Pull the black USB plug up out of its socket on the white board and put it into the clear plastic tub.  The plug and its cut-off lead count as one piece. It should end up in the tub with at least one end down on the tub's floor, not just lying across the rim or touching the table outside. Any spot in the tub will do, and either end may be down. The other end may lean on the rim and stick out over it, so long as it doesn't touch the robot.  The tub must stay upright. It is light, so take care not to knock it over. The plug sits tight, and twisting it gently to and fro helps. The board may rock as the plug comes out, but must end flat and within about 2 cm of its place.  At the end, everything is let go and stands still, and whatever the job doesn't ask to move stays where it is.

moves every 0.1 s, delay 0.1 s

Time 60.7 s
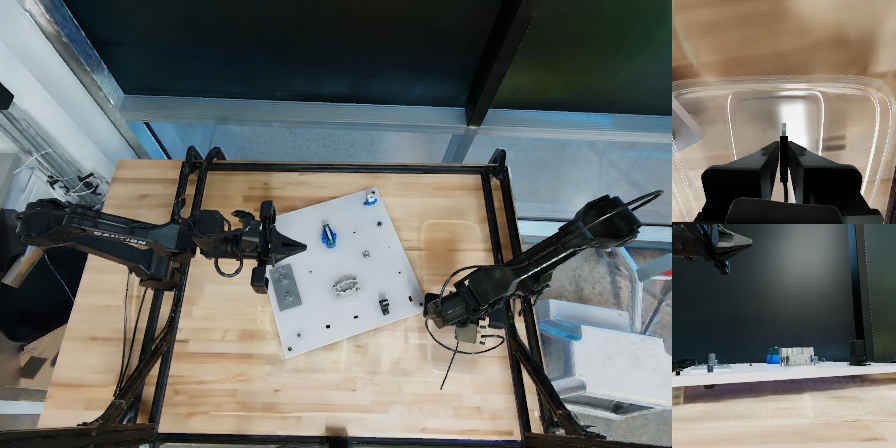C564 R580755305502600494599497483008

R501505500
R500500500
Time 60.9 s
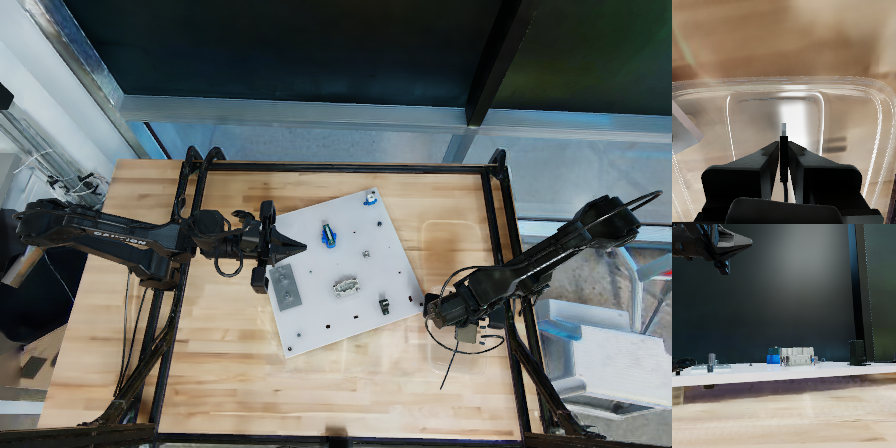C564 R580755305502600493599497483008

R500500500
R500500500
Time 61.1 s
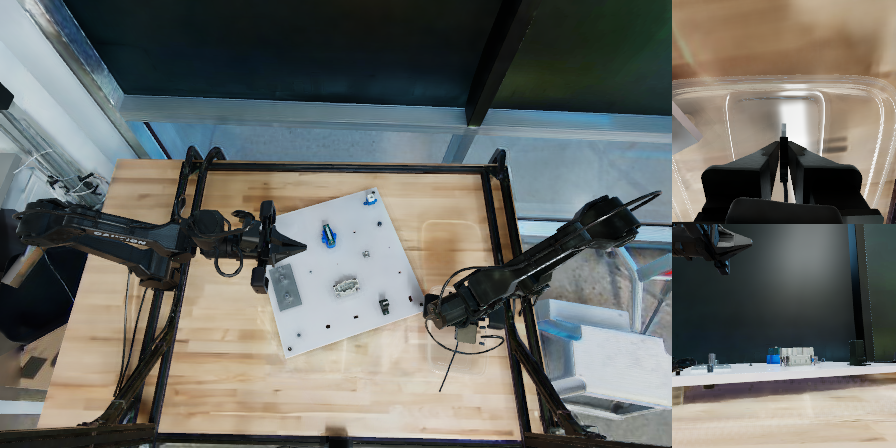C564 R580756305502600493599497483008

hold
hold
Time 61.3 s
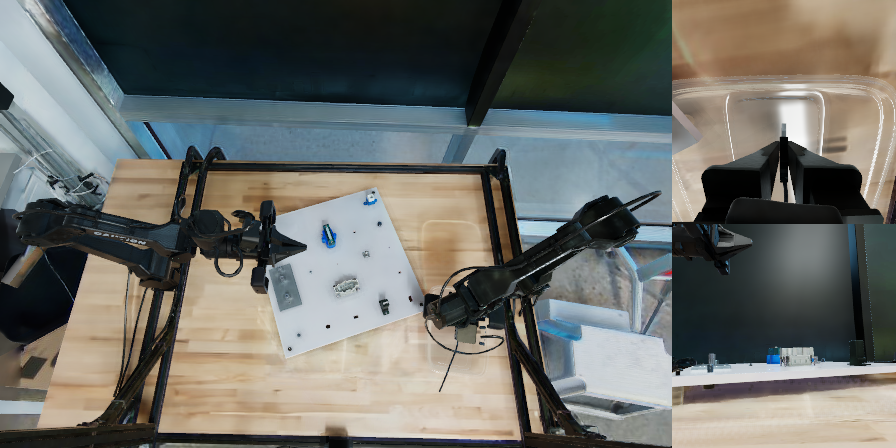C564 R580756305502600493599497483008

R500500500500500501533
R500500500500500500533
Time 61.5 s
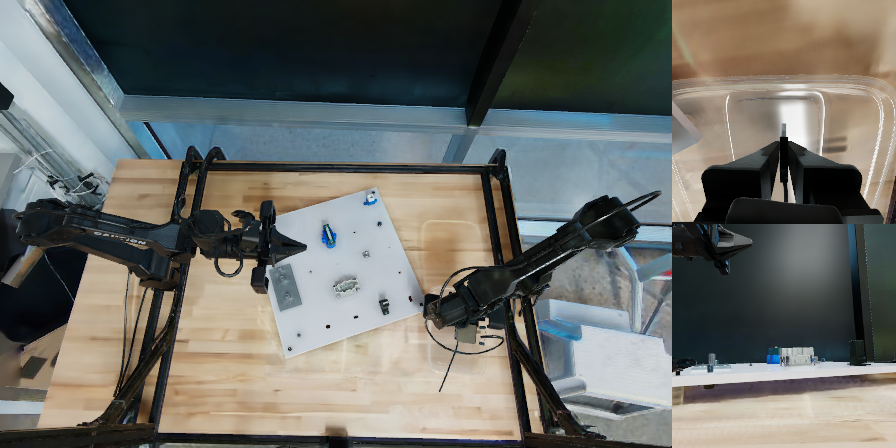C564 R580756305502600493599497484023

R500500500500500500526
R499500500500500500507
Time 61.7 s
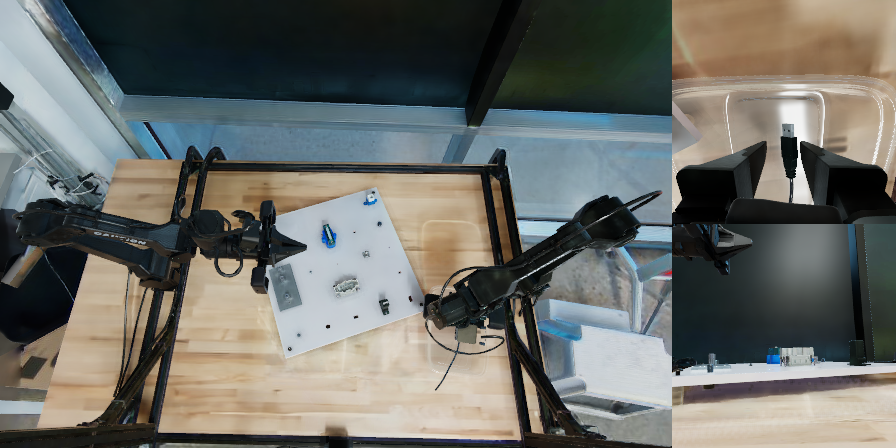C564 R580756305502600494599497484039

hold
hold
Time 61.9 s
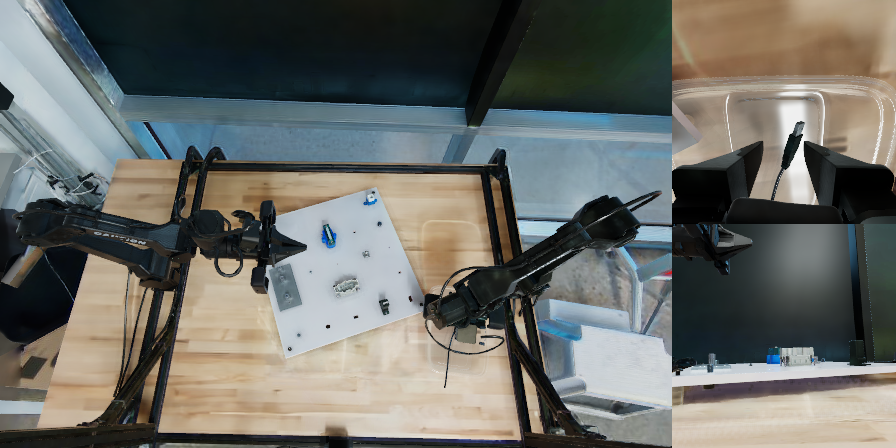C564 R580756305502600494599497483039

hold
R500488500
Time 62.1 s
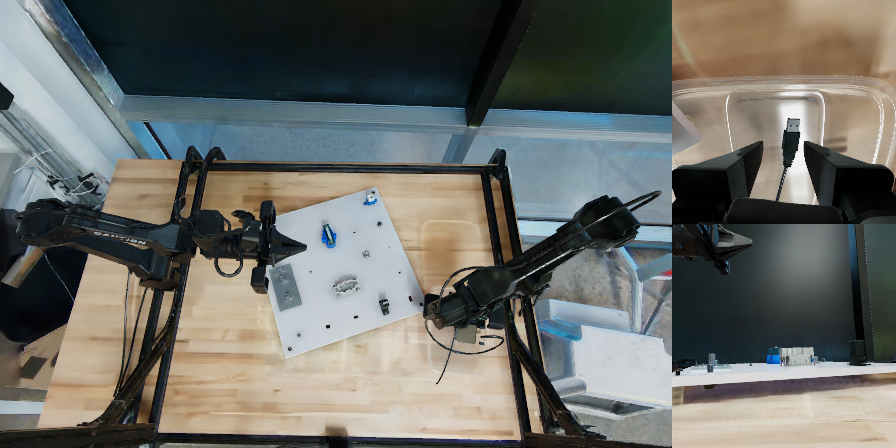C564 R580755305501600493599498483039

R500477501
R501461505
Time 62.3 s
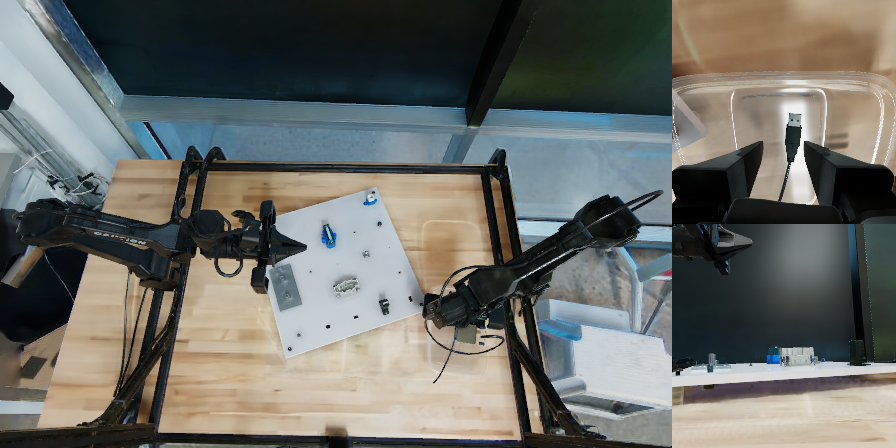C564 R580751305502600493599497483039

R502452509
R502449518
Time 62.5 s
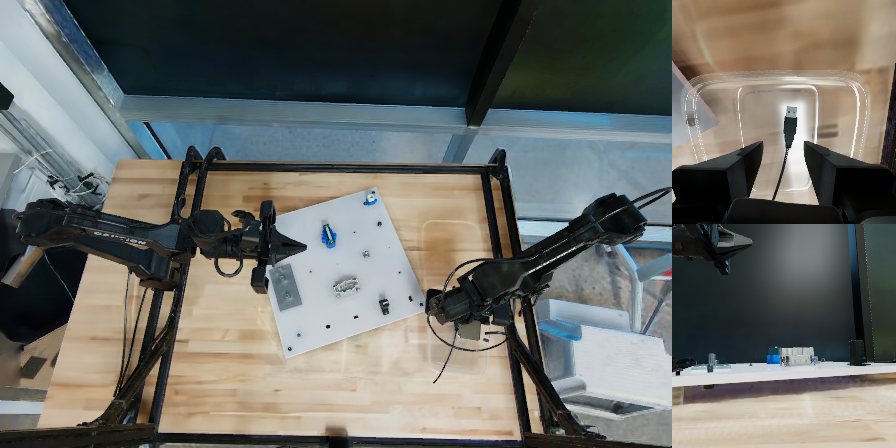C564 R580742307501600493599498483039

R505453527
R504466532
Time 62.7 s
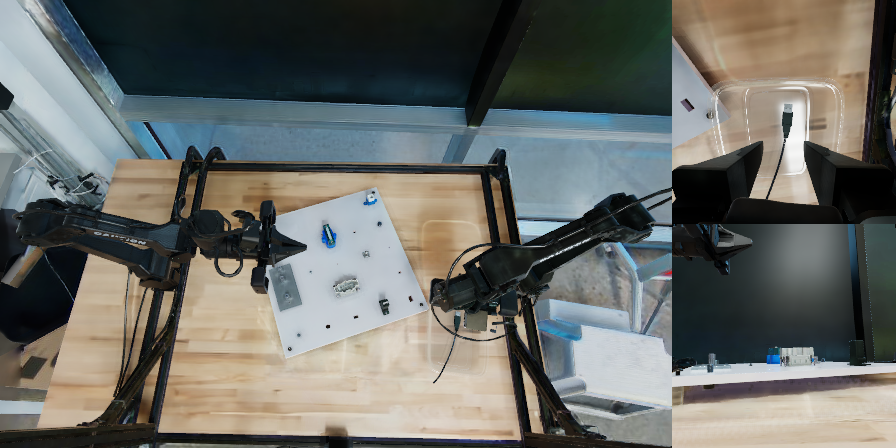C564 R581731313502600493599497483039

R505477533
R504489526
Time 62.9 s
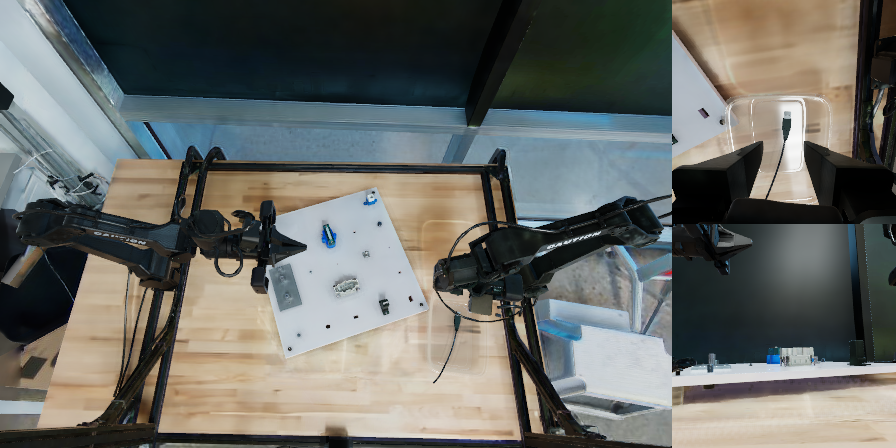C564 R582727318502600493598497483039

R503494520
R501498509
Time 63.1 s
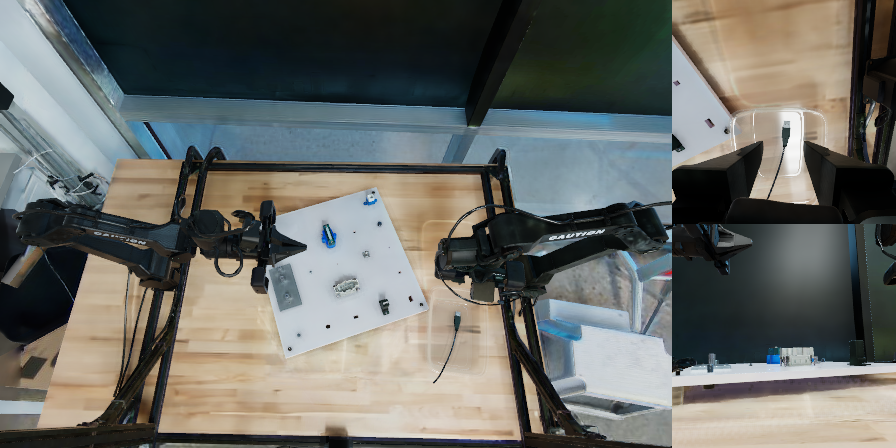C564 R582726323502600492599497483039

R501499503
hold
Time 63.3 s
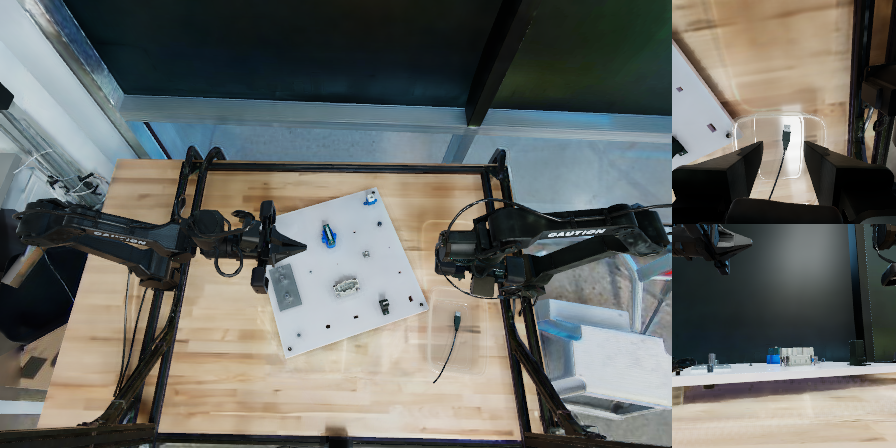C564 R583726323502600492599497484039

hold
hold
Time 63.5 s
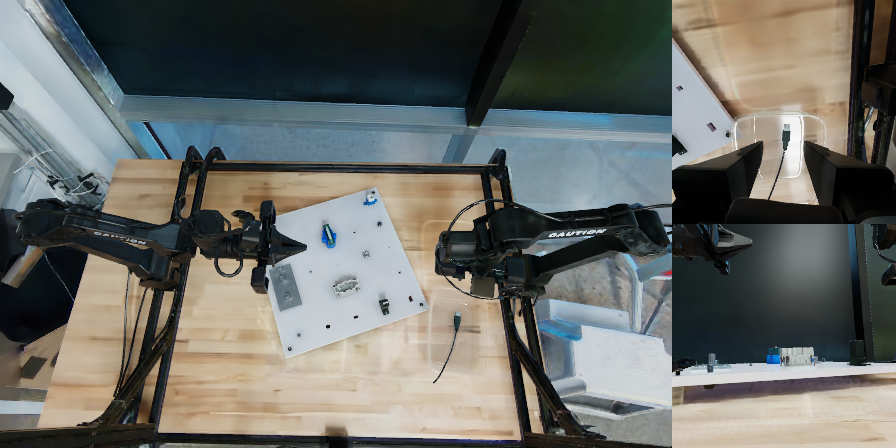C564 R583726323502600492599497484039

hold
hold
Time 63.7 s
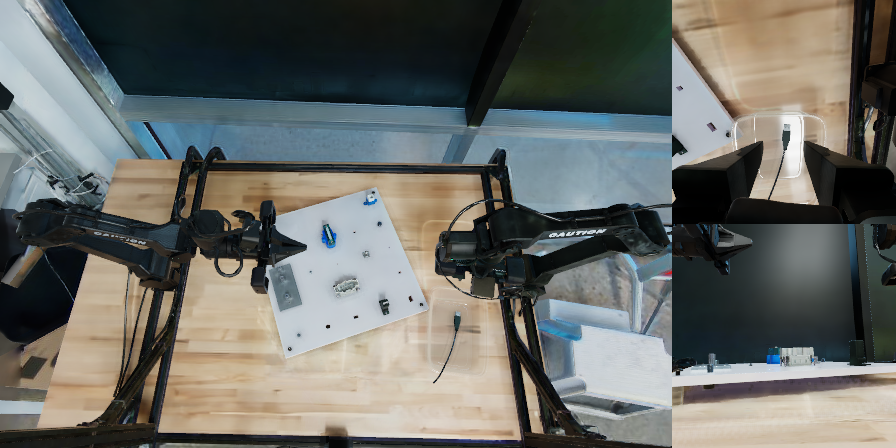C564 R583726323502600492599497484039

hold
hold
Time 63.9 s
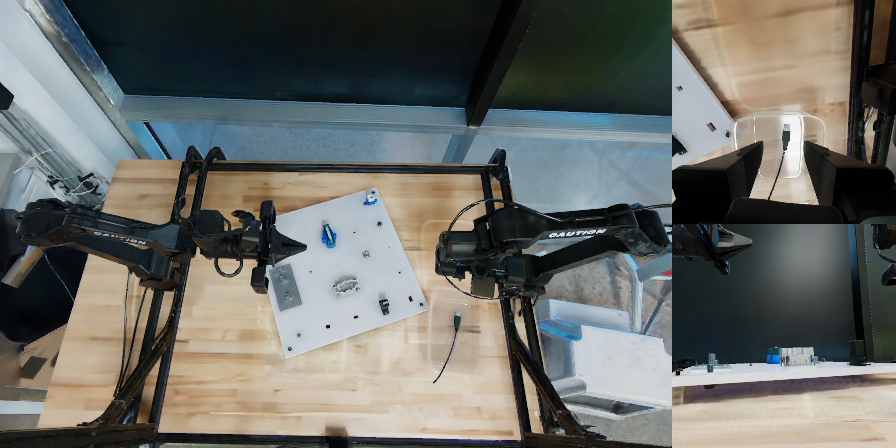C564 R583726323502600492599497484039

hold
hold
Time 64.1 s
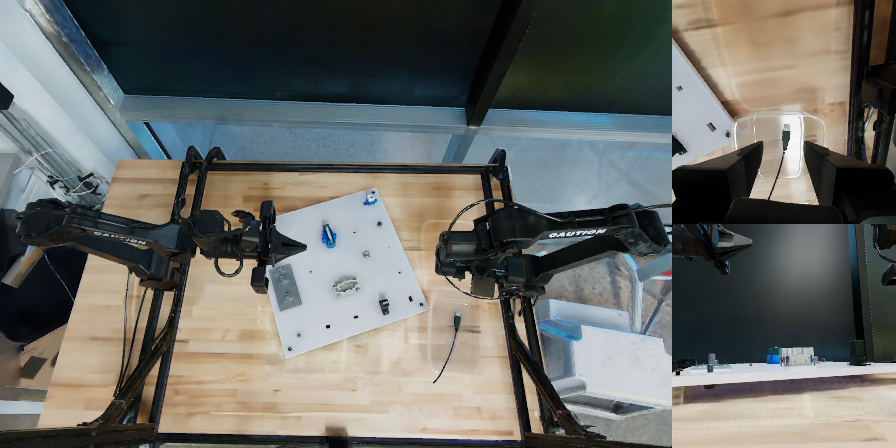C564 R583726323502600492599497484039

hold
hold
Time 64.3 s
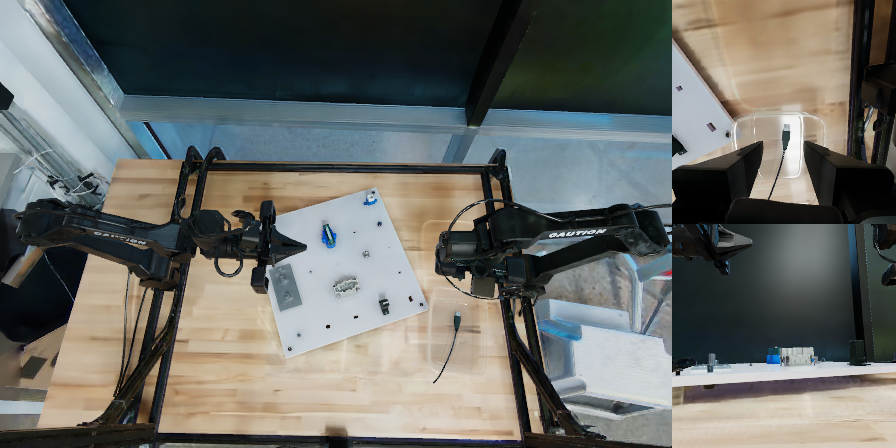C564 R583726323502600492599497484039

hold
hold
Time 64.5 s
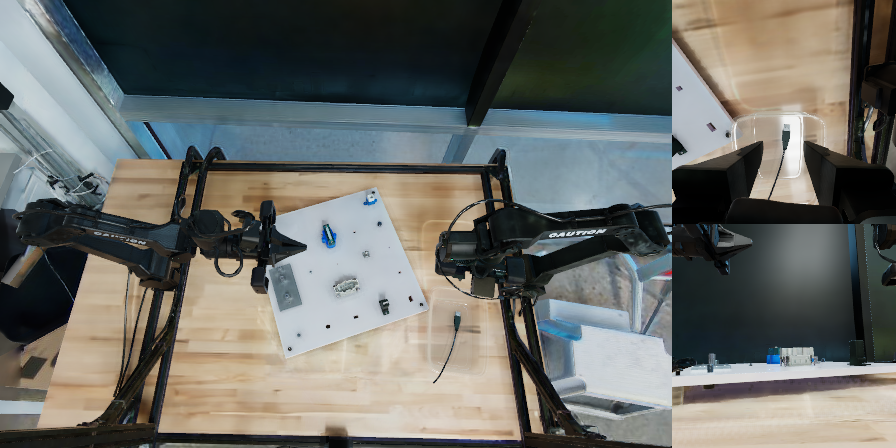C564 R583726323502600492599497484039

done
